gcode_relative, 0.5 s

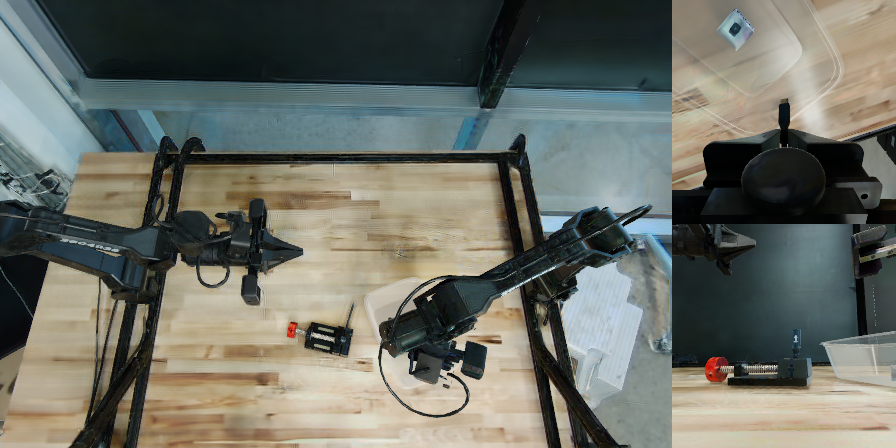R 290 179 110, -1 33 -94, -94 33 13, 8. Camera 468 304 1028, 0 -43 -90, -100 0 0

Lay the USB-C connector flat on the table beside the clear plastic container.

G91 G1 X-8.3 Y54.1 Z-2.9 A-14.2 B3.2 C-14.0 S1.7
